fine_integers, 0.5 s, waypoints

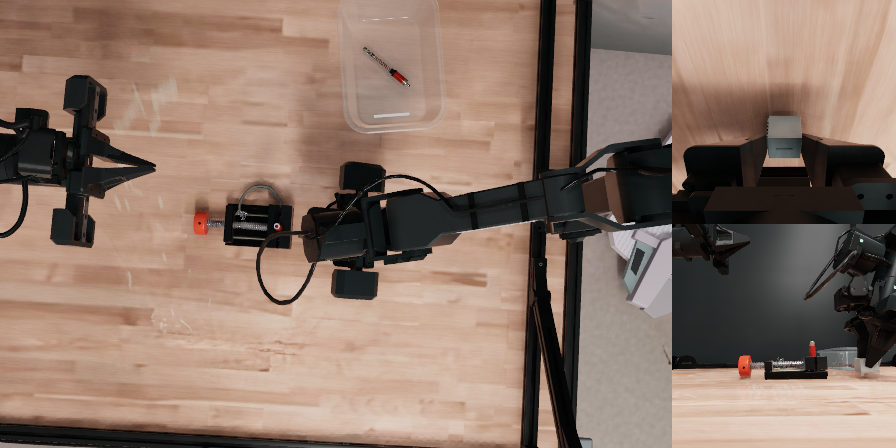R 320 53 27, 35 -1 -94, 1 100 -1, 29. Camera 321 118 1054, 1 -7 -100, -100 -7 0
31970,5294,2704,114,27890,-124,2858

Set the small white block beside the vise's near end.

32137,4950,1937,70,27907,-94,0
